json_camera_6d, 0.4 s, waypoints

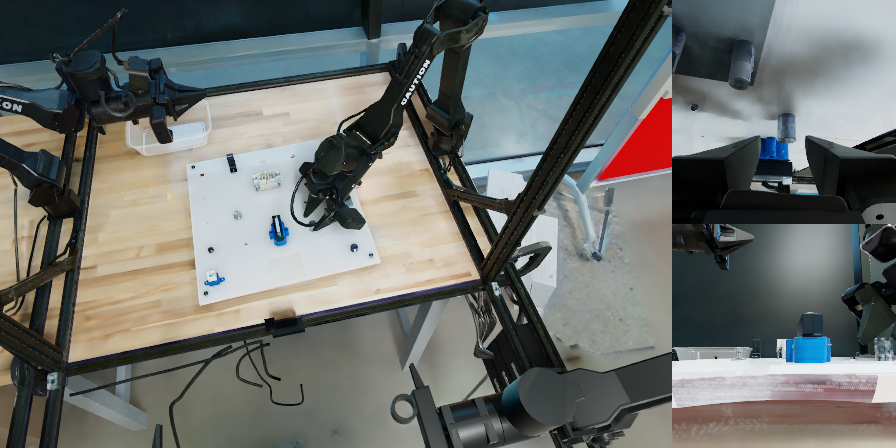R -50 -8 951, -57 72 41, 53 70 -48, 37. Camera 838, 0 -56 -83
{"arm": {"position": [-0.050, -0.008, 0.951], "rotation": [0.631, 0.055, 0.774, 0.531, 0.697, -0.482], "gripper": 0.037}}

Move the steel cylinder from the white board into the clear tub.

{"arm": {"position": [-0.050, 0.005, 0.969], "rotation": [0.628, 0.051, 0.776, 0.536, 0.694, -0.480], "gripper": 0.039}}
